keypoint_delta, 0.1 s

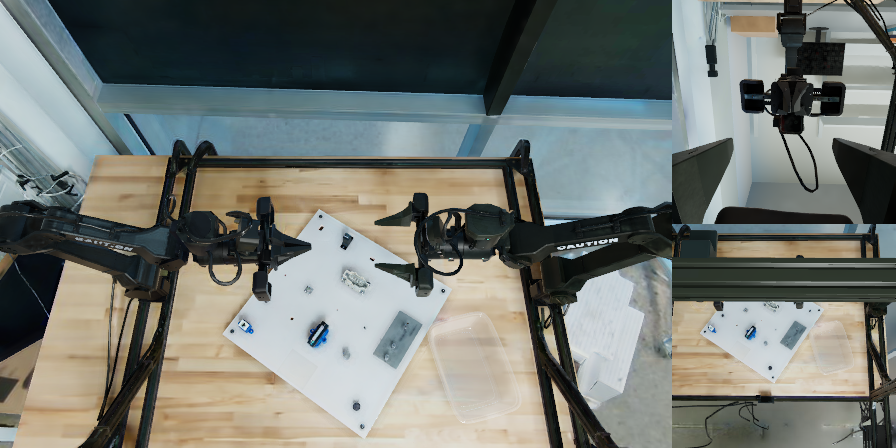R 79 754 316, -100 8 3, -3 2 -100, 80. Camera 1033, 0 90 43, 100 0 0

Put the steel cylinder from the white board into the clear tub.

R499502496499506461502505536
